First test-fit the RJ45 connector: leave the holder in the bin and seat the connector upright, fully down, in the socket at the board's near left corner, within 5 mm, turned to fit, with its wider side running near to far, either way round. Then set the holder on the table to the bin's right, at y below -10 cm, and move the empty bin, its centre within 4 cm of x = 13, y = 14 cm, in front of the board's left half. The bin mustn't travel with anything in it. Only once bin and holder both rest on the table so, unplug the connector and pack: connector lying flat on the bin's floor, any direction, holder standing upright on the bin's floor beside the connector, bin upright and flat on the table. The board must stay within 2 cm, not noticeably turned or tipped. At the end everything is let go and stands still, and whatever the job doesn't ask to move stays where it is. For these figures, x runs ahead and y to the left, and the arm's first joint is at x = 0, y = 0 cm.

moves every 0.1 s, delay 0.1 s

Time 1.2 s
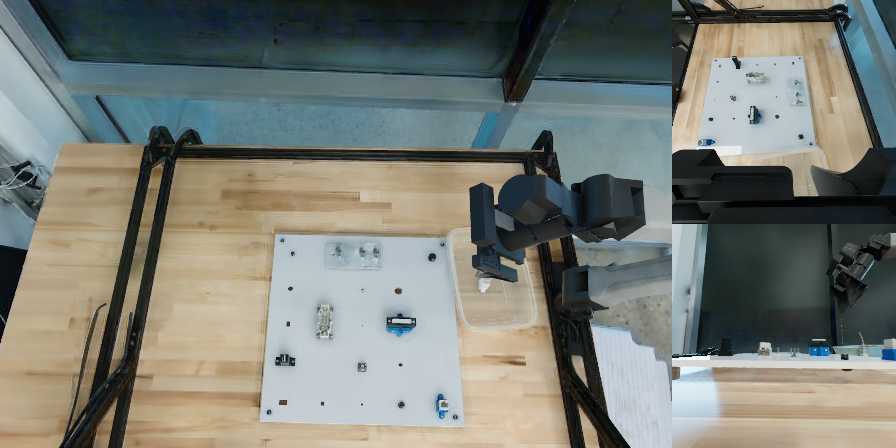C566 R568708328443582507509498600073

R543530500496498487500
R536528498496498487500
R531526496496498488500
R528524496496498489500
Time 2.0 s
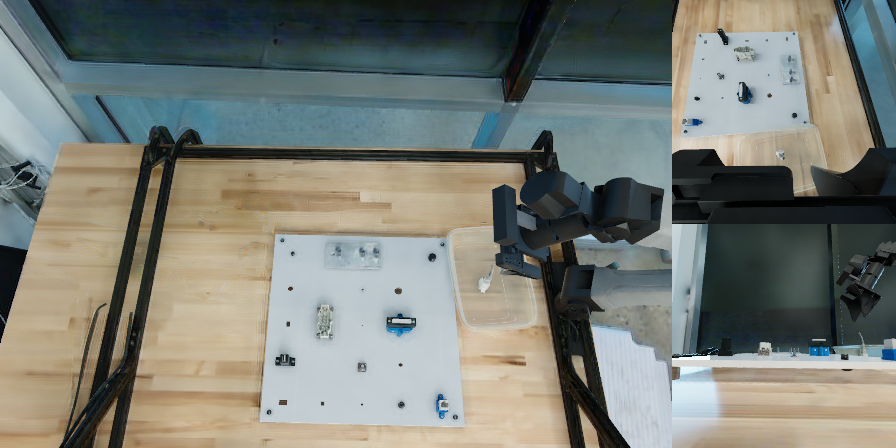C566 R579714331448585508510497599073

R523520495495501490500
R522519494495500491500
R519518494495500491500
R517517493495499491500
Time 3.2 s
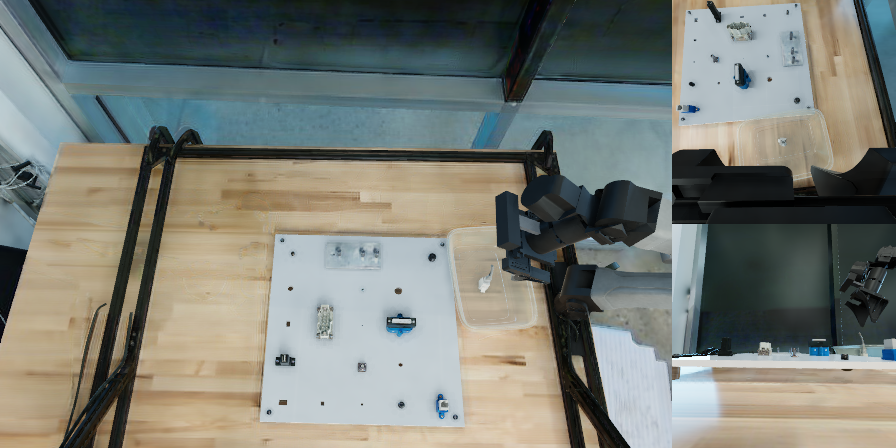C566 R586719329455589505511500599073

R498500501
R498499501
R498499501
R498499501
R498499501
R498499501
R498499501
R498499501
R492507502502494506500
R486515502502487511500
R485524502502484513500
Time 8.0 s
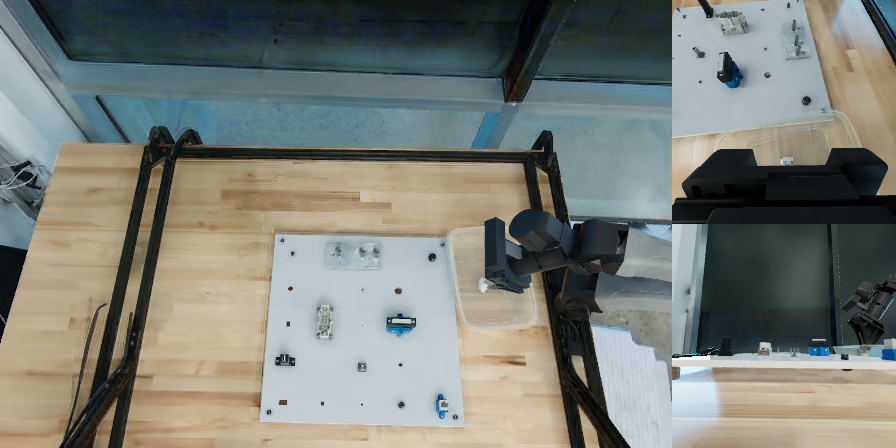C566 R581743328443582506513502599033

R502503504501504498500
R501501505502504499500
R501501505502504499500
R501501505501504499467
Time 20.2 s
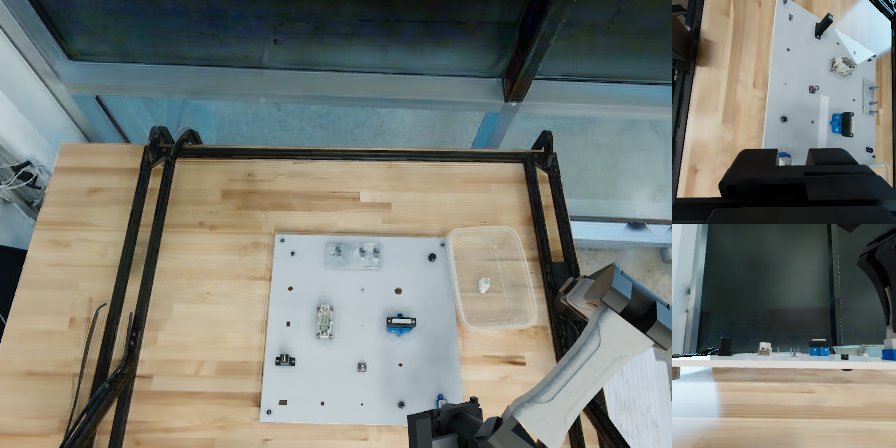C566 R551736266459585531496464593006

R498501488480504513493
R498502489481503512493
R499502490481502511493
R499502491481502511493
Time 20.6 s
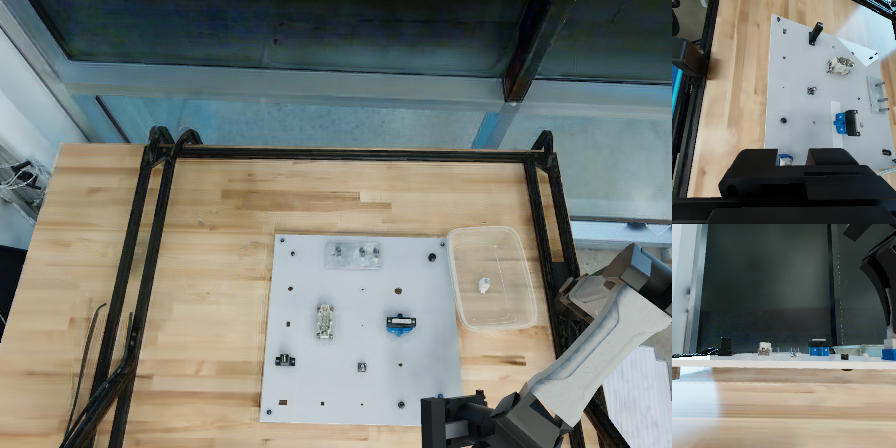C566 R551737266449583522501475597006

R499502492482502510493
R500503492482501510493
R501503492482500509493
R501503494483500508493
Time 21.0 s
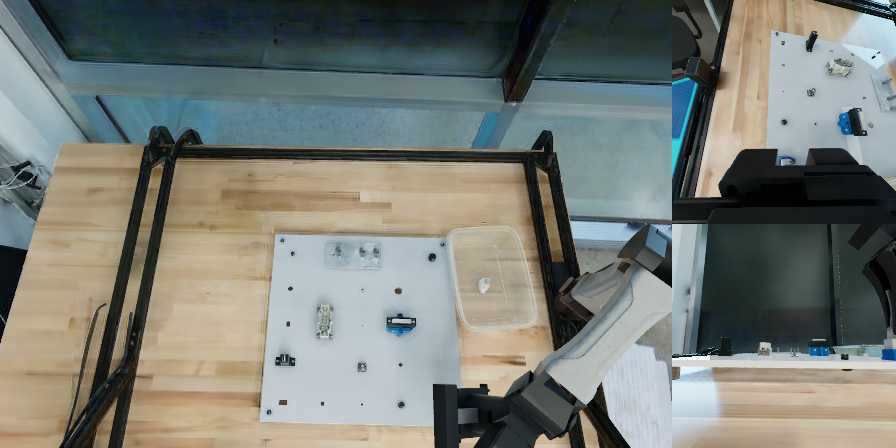C566 R552737266441579513503486599006

R502503497485500506493
R502502496488499503493
R502502496491499501493
R502502496493499499493
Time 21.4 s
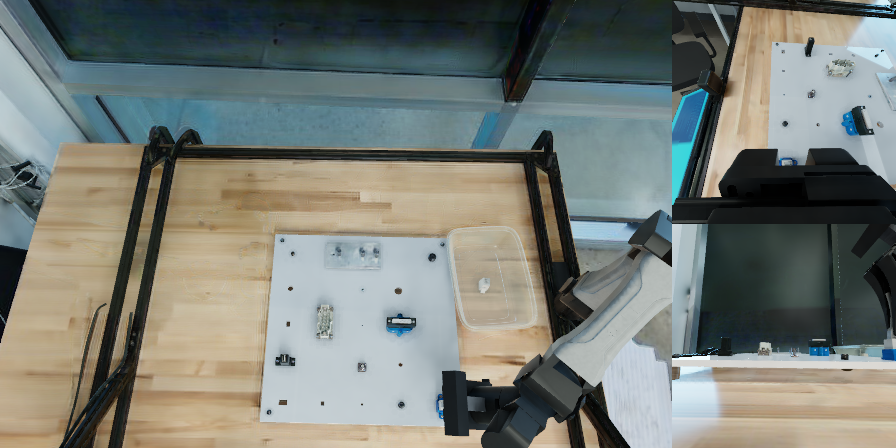C566 R552738267436576507504494600006

R502502496493499499493
R502502496493499499493
R502502496494499499493
R502502496494499499493
R502502496494499499493
R502502496494499499493
R502502496494499499493
R502502496494499499493
R502502496494499499493
R502502496494499499493
R502502496494499499493
R502502498494499497493
R503502500494499494493
R503502500494499495524
R503502500495499495524
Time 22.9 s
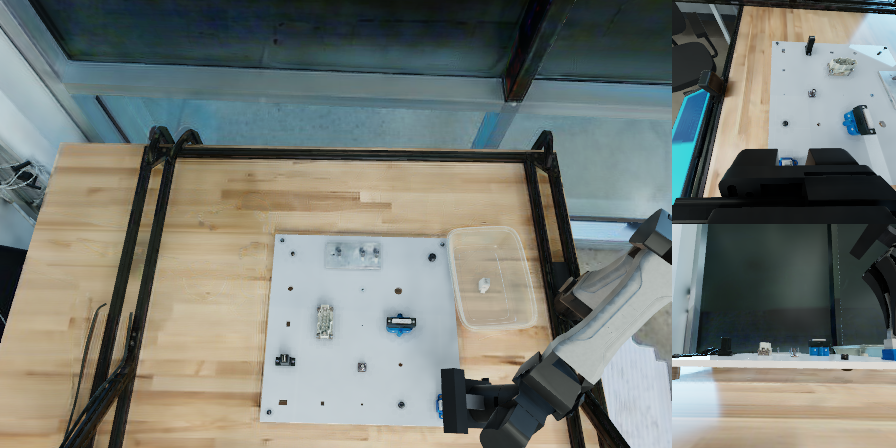C566 R552738267437578506504496600008

R503502499496499497522
R500500500500500500500
R500500500500500500500
R499498501
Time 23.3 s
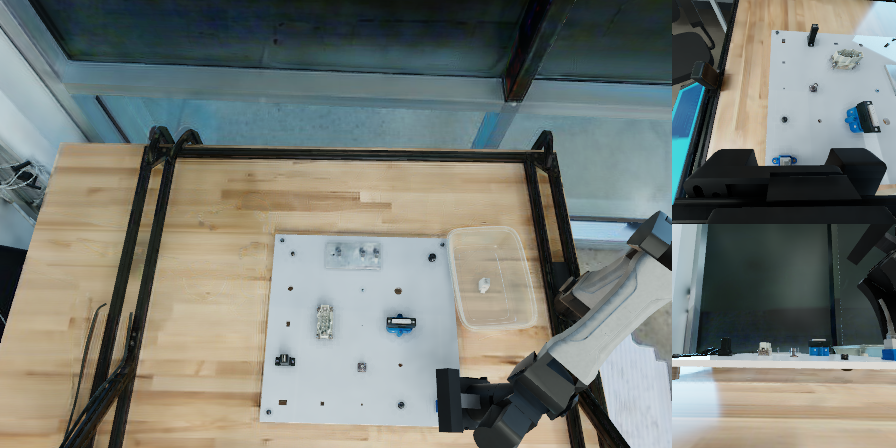C566 R553740267441580506503494600031

R498496501
R497492501499501503500
R497490501499501503500
R497490501499501503500
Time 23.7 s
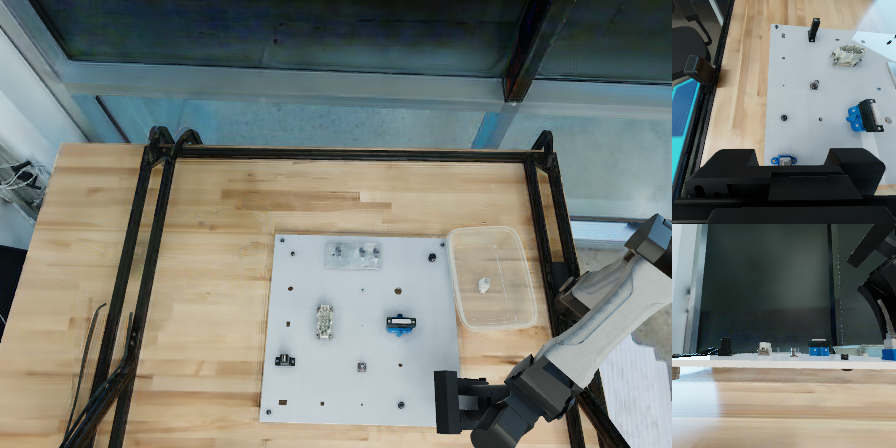C566 R553742267442581507503493600031

R497490501499501503500
R497490501499501503500
R497491501499501503500
R497491500499501503500
R497491500499501503500
R506484503500501502506
R515479506502502500506
R521474507
R523473505502500499500
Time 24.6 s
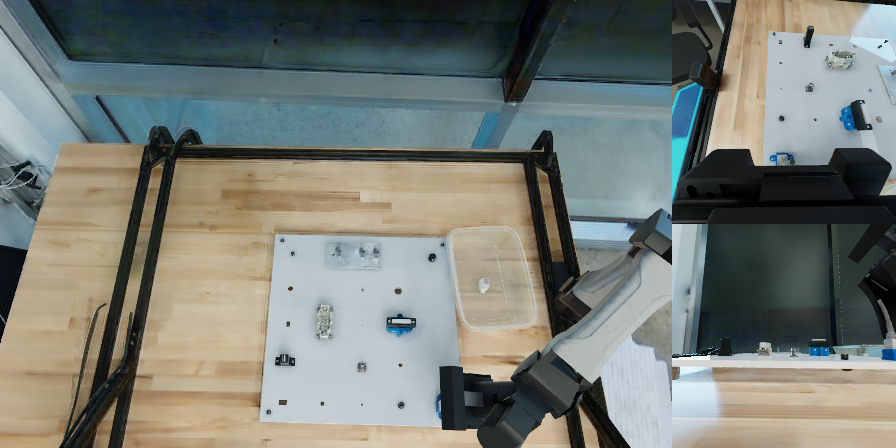C566 R556735268440580507504494600036

R524476517502499498507
R525479529502498498507
R519487526503499497505
R522497532504497495500
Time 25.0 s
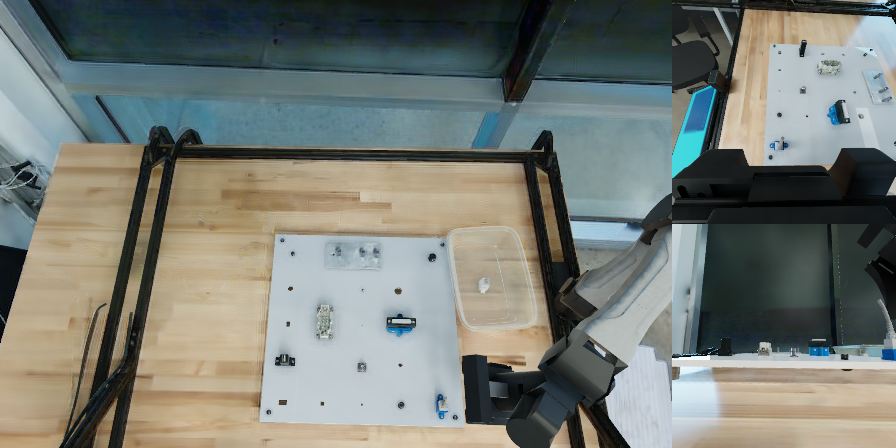C566 R560725271437577504503498600043

R524508540506497492500
R526511542506496492500
R527511543503497489500
R526513541500497486500
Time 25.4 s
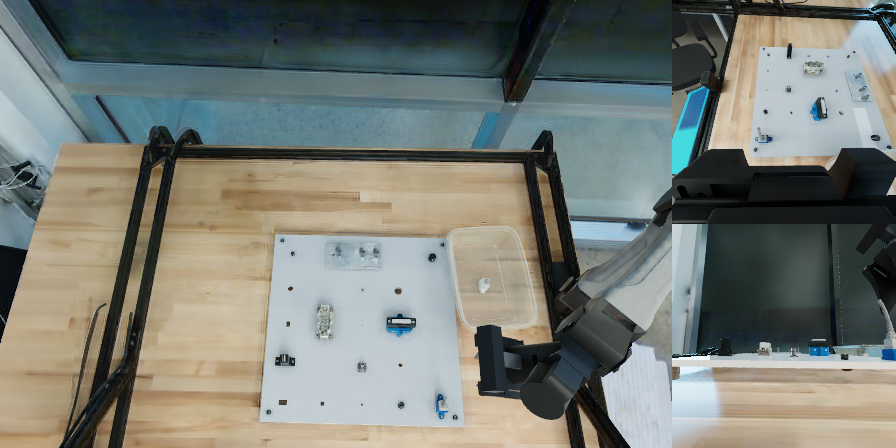C566 R565723282437578505503496600043

R524516538500497485500
R526519538500496484500
R527521537499495485500
R526521534499496486500
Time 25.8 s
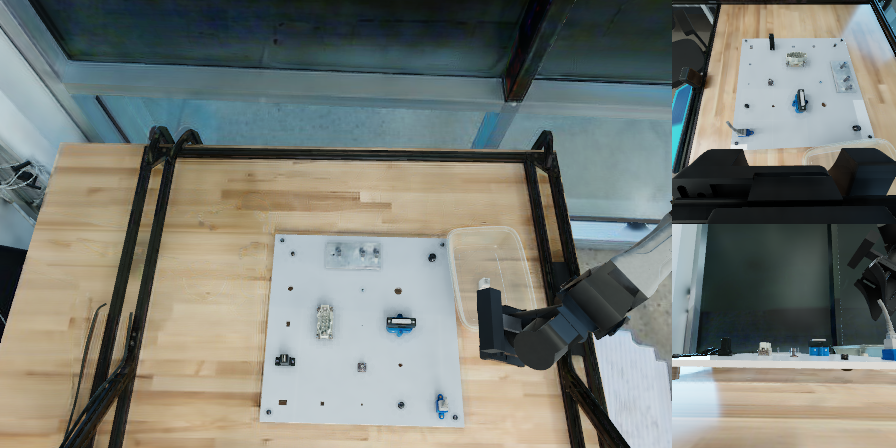C566 R569724295443582506508499600043

R526520534498496486500
R525519533497495485500
R524519531497495486500
R524519532496494486500
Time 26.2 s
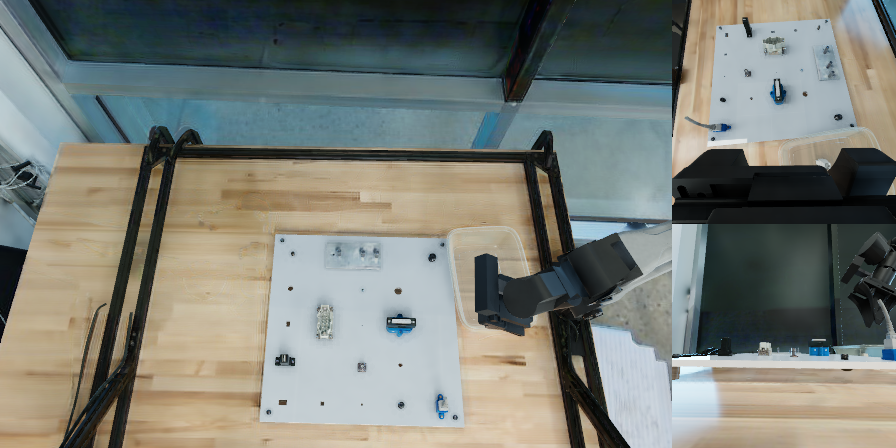C566 R573726310450587507514500599043

R524519531495493487500
R522518528495493488500
R519518524496493489500
R515517519496492491500
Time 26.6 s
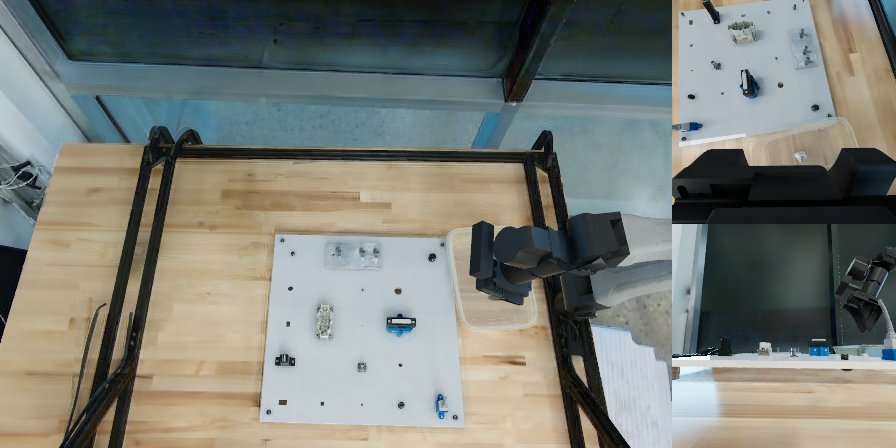C566 R577728321456590507517500598043

R512517518497493492500
R511518514497493492500
R509518507496493492500
R508520501495495493500
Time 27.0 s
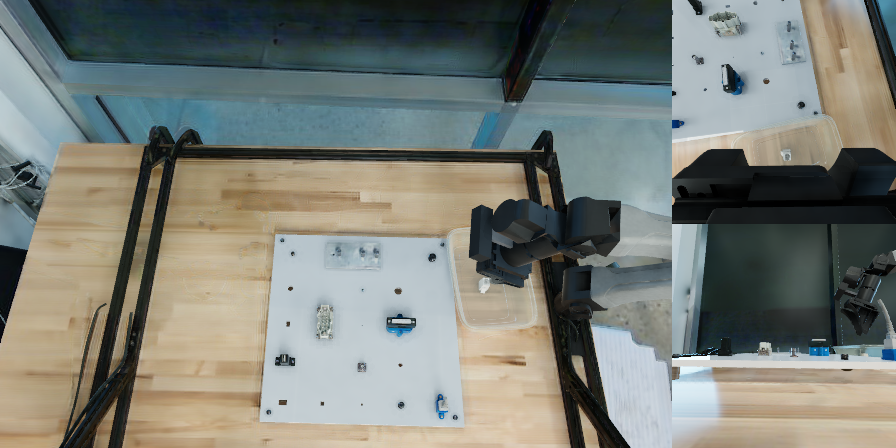C566 R579729328459591508517499599043

R508522497495496494500
R508523495495498494500
R505521496495499495500
R502519497496500497500
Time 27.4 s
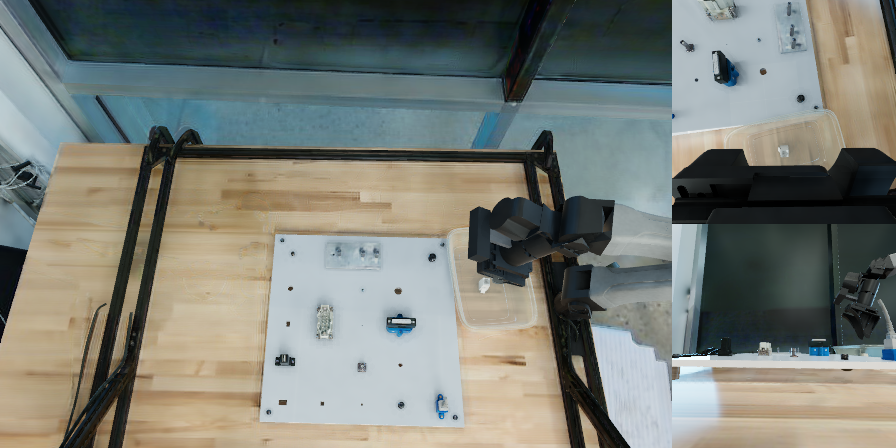C566 R582733328463593506516500599043

R501519498496500497500
R500519498496500498500
R499516498497500499500
R497513498497500499500
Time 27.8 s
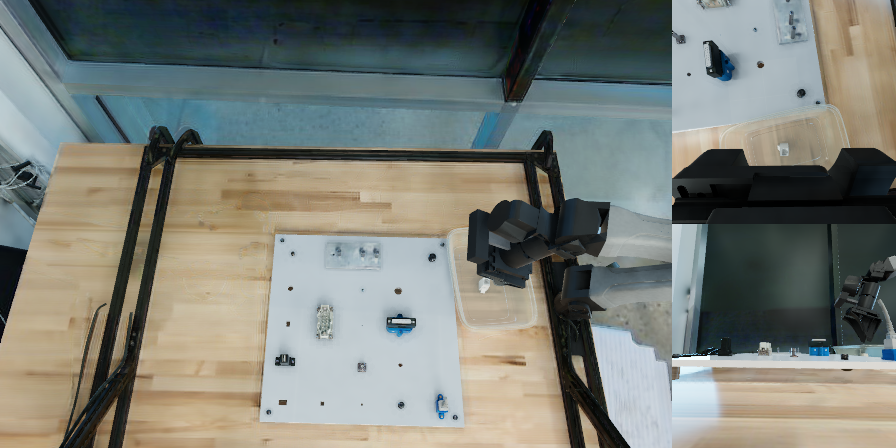C566 R583735329465593506517500599043

R497510498497499499500
R497509498497499499500
R497509497497499499500
R497509497497499499500
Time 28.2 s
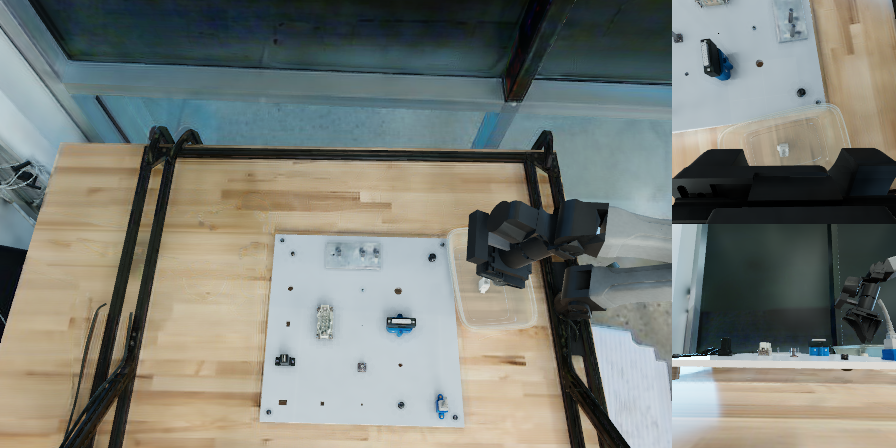C566 R582736329465593506517500599043

R498508497497499500500
R499506498
R499503499
hold
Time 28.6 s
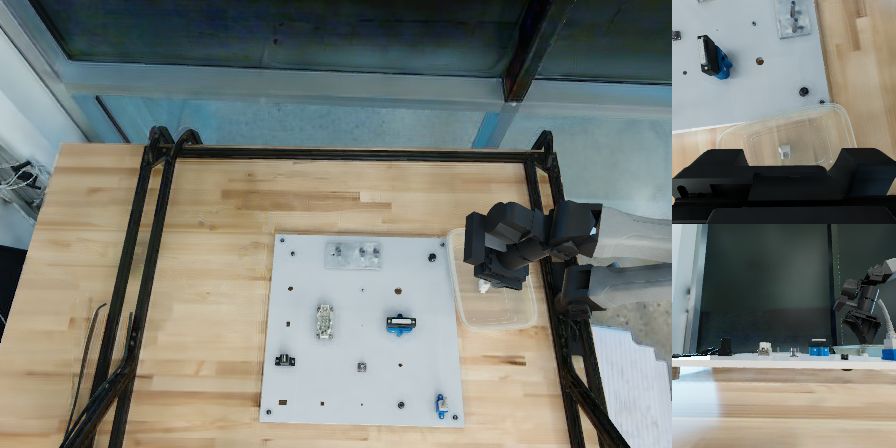C566 R582738328465594504517503598043

hold
hold
hold
hold
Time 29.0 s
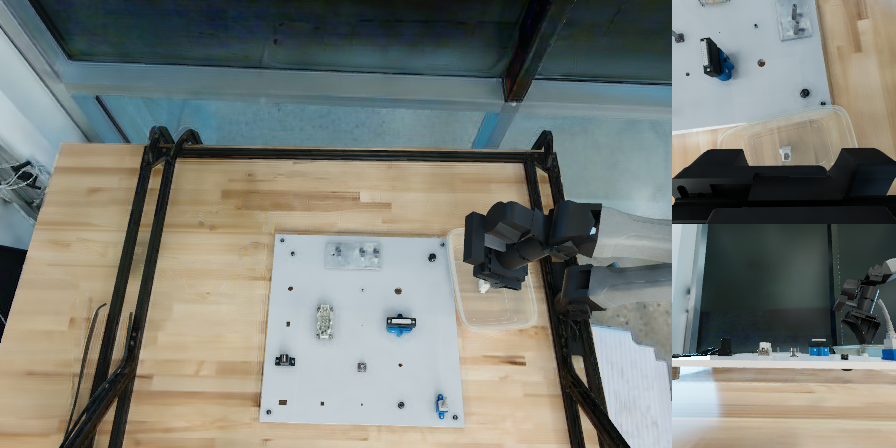C566 R582738328464593503516503599043

R496505501501498500492
R491511502502496502492
R491516502502495502495
R491515501502495502500
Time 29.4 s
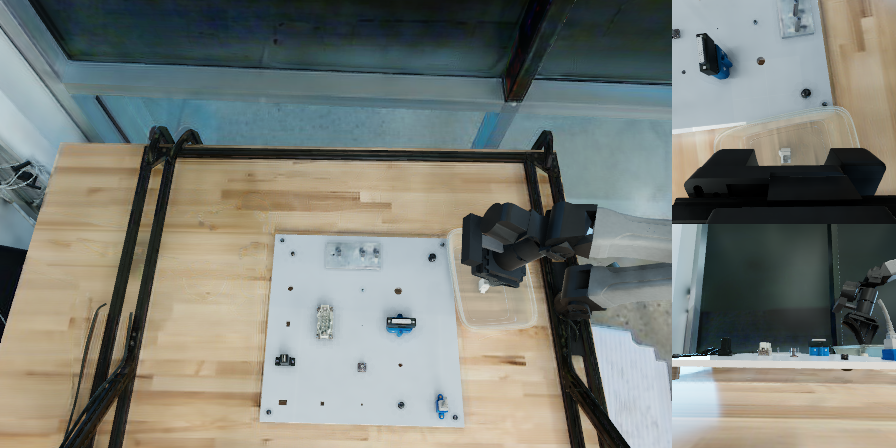C566 R581741328465594503515502599035

R492510501502496502500
R492507500501496502500
R494506500501497502500
R496507499501497501500
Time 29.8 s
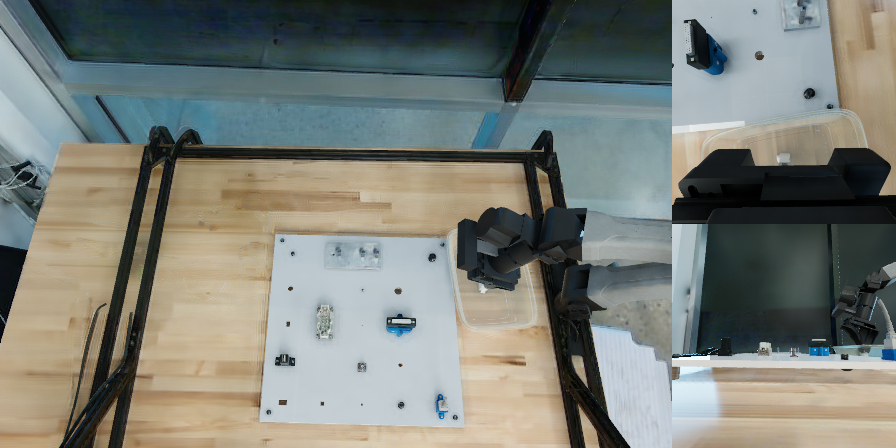C566 R580745329465593503512502599035

R498507498
R500507497500498500500
R501506497500499499500
R500504497
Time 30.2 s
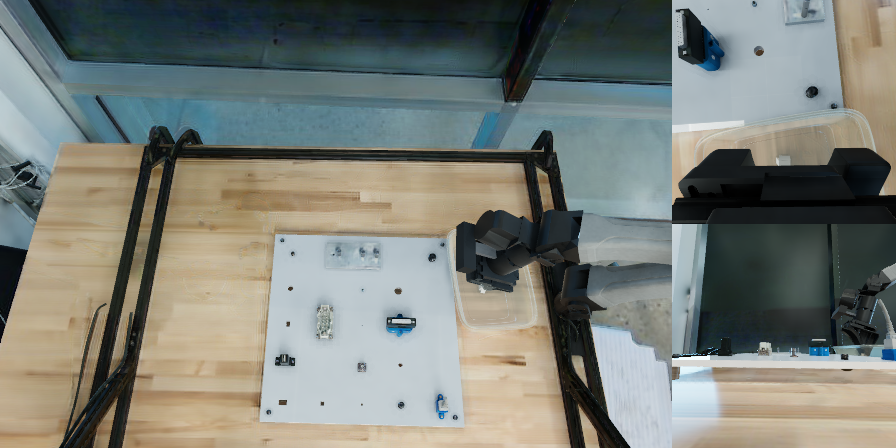C566 R581748329466594502512502599035

R499502498
R498500498
R498500498
R498500498500499500464
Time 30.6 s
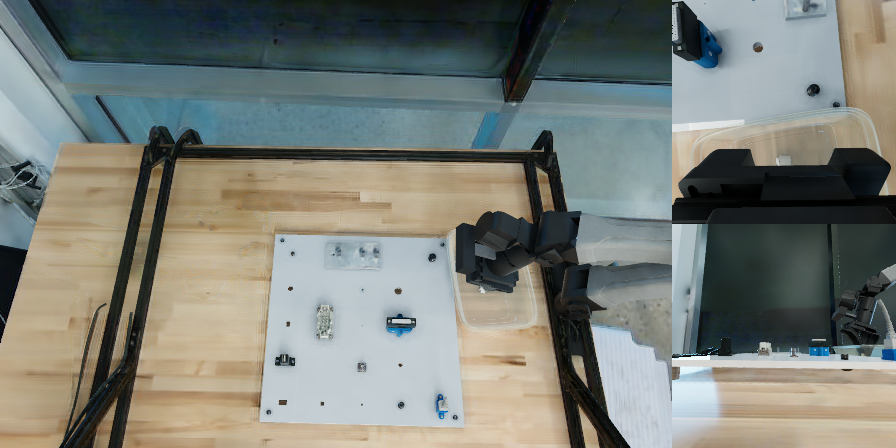C566 R581748329466594502512502599028

R498500498500499500464
R499499498500499500478
R499499499500500501486
R499499500500500501486
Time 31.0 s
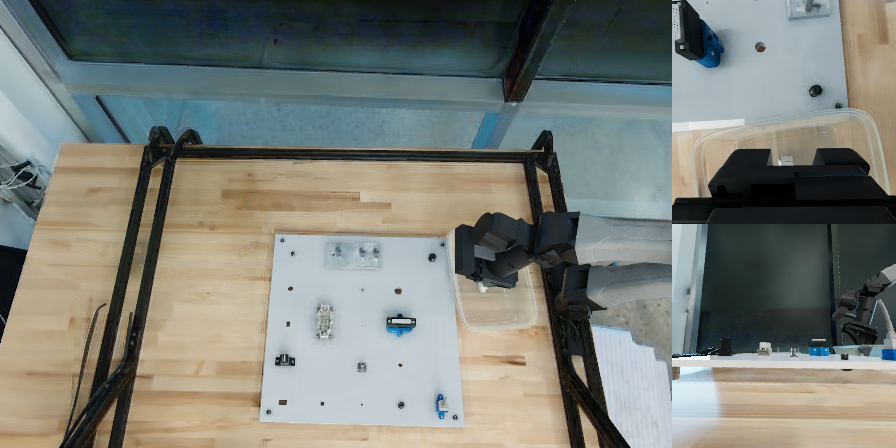C566 R581748328466594502510502599014

R499499500500500501486
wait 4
R505491499499500498490
R511483497499500495490
R511465497499498496490
R508448498499496497490
R501444513499496500490
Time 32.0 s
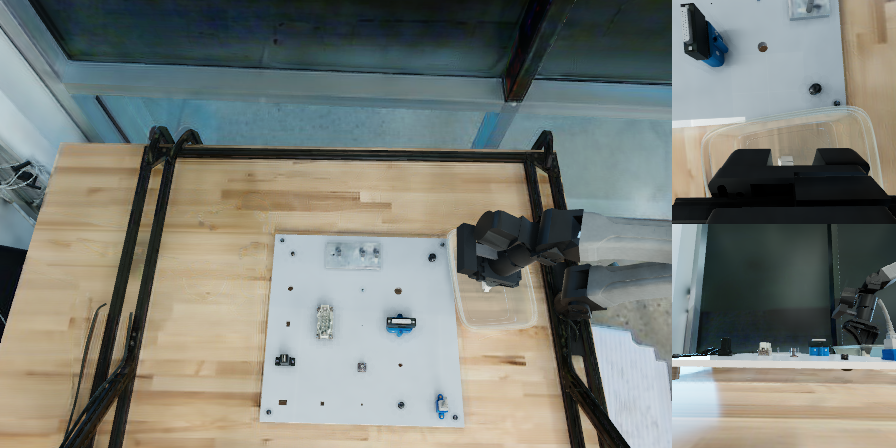C566 R581741328466594501510502600014

R500449526498496500490
R503469536499497498490
R504485538499496496490
R502495536499494496490
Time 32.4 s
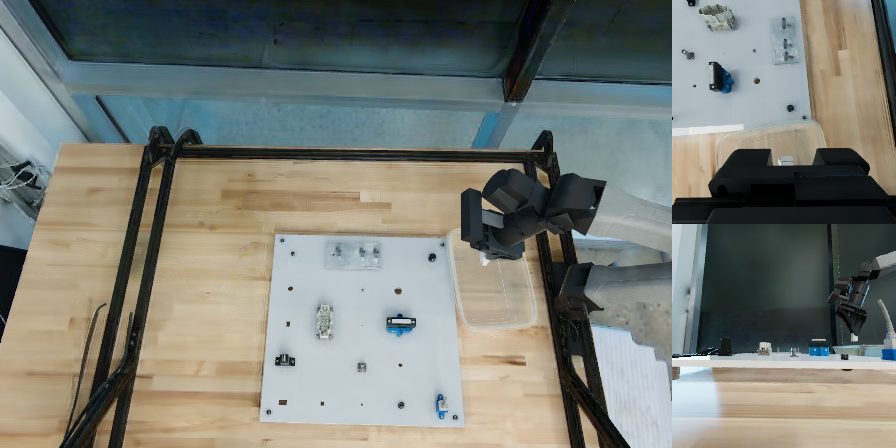C566 R578728339462592503511501599014

R502496527499494497490
R498494531499497499490
R497494535500501499490
R496495543500504499490
